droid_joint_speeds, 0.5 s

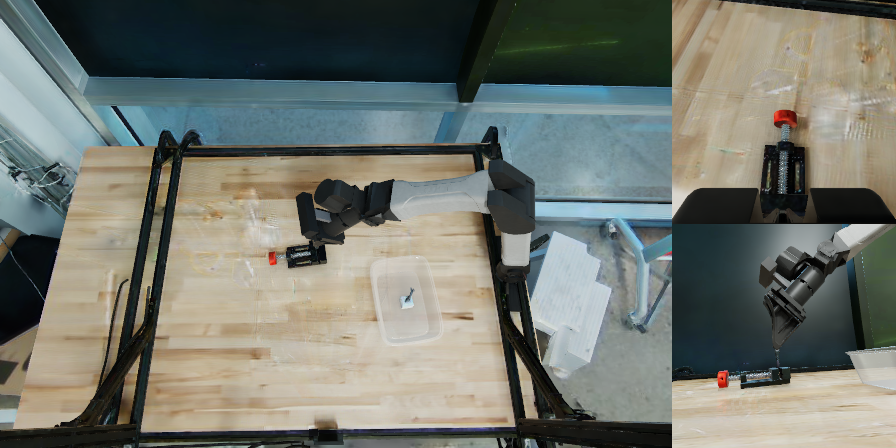R joints -10 111 80 -18 -14 -14, 482 -57 87, 69 12 -72, 17 -99 -1, 5. Camera 445 322 1072, -1 -40 -92, -100 1 0

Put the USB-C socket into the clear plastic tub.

[0.12, -0.13, 0.30, -0.56, 0.11, -0.03, 1.00]
